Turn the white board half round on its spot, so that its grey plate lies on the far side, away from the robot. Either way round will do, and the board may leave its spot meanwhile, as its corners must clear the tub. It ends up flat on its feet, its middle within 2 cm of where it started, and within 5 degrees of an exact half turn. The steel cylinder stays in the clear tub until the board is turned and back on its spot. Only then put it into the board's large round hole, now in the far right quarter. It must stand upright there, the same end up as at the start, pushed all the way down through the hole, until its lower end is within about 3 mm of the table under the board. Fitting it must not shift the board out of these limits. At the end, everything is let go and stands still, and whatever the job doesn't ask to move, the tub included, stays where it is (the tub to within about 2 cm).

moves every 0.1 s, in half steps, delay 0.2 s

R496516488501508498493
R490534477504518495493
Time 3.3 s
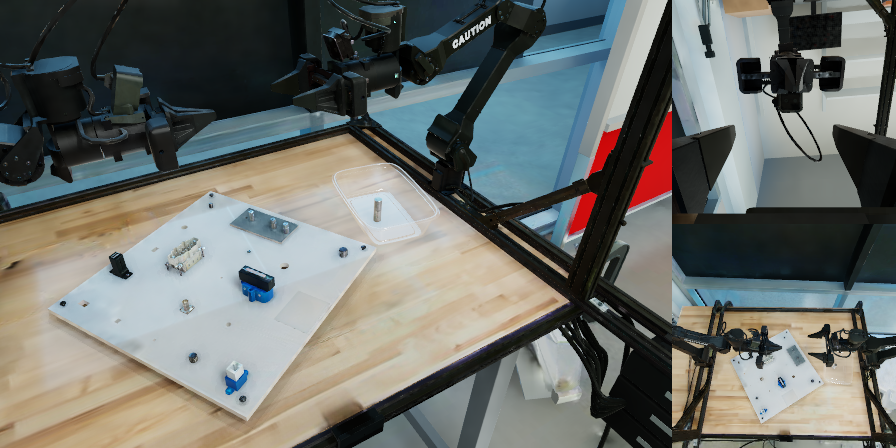C536 R476574430413503451548491413080

R485548466507528494484
R482558463507532492487
R489542472505524493493
R489542474505524493488
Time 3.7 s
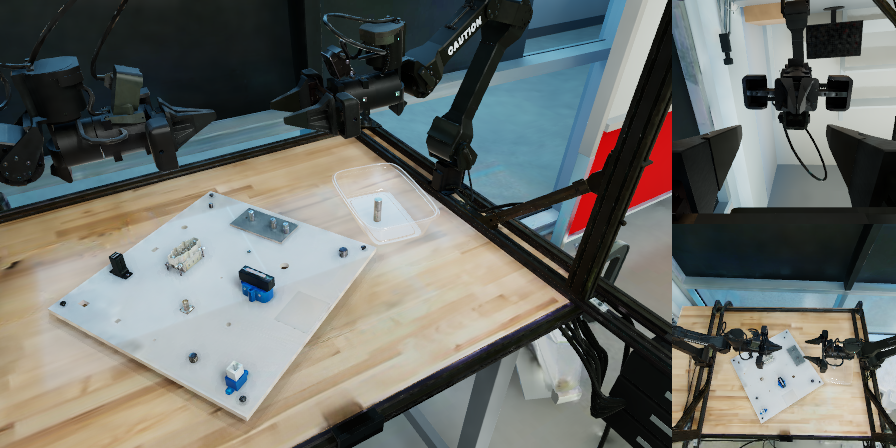C536 R474582423406508466533493406062

R485552466506528491489
R488542471505524493493
R488540471502524494490
R486552464503528493491
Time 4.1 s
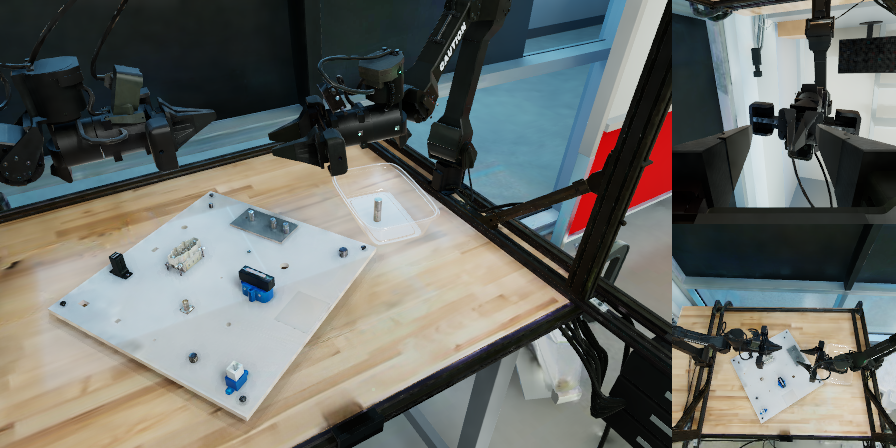C536 R471592417402514484515495401049

R490542470502524494495
R488542471503524493494
R487550463501528492494
R490542470500524494500
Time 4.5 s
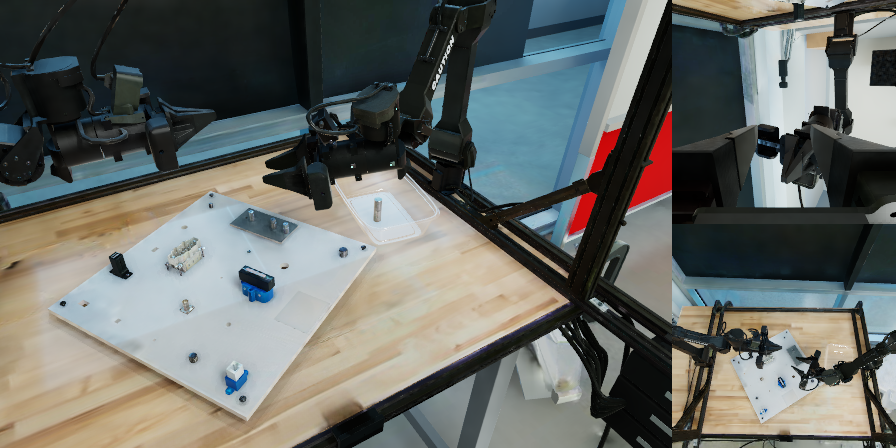C536 R468600411402518499501497400041

R490542470500524494500
R484550464501528492500
R490540470498524493500
R489540474498522493500
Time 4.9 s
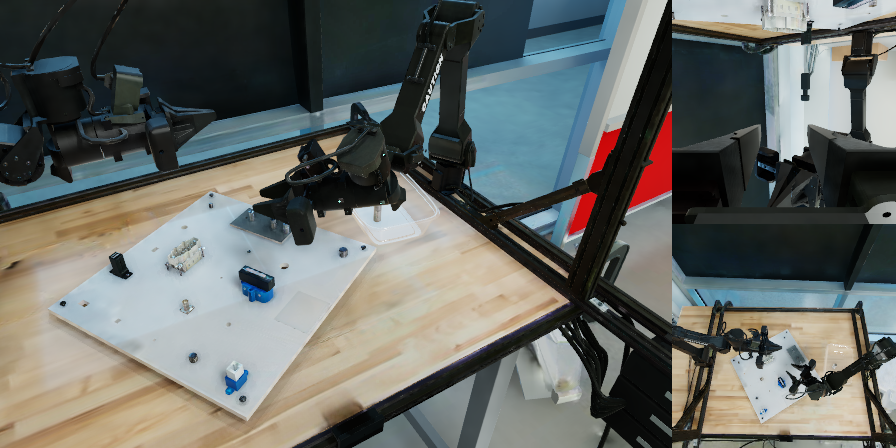C536 R466610404404523518481498402038

R488540470498524493500
R490540470498524493500
R496524483500512496500
R497518486499510497500
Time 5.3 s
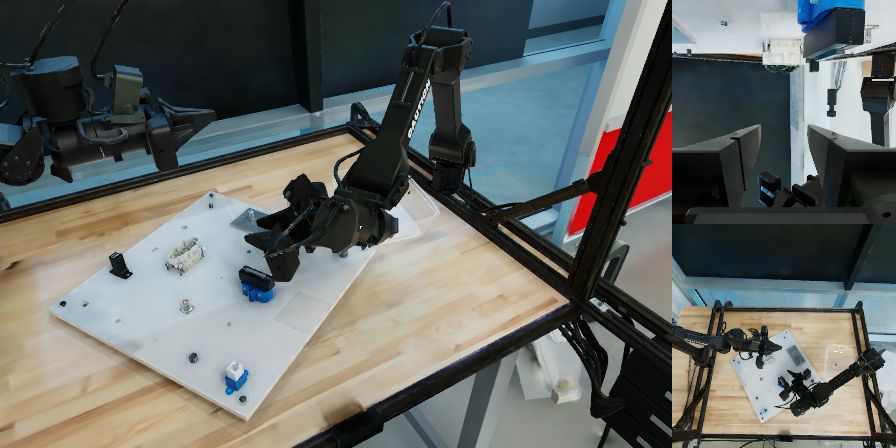C536 R464619398410528533465498406038

R493518484499512497500
R494520487499512497500
R495516490499510497500
R497514492501508498500
